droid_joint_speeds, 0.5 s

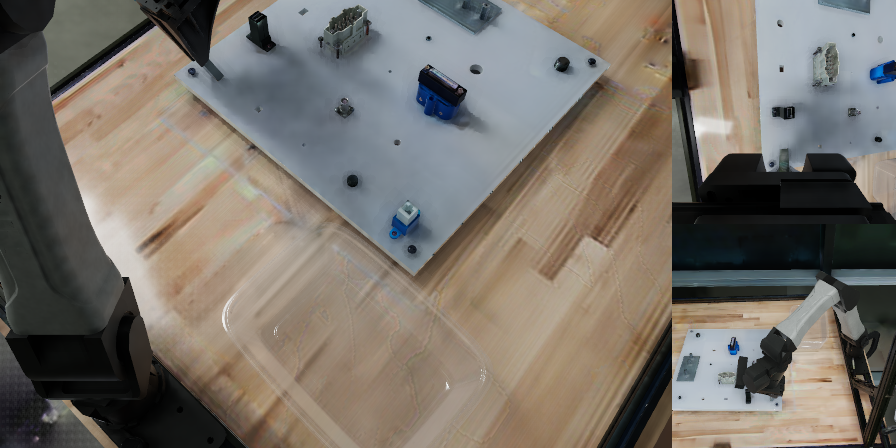R joints 41 116 92 -62 20 43, 299 217 71, 26 -22 -94, -7 -97 21, 13. Camera 58 -207 535, 34 30 -89, 65 -76 0

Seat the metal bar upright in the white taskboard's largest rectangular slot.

[-0.24, 0.14, 0.15, -0.10, -0.36, -0.19, 1.00]
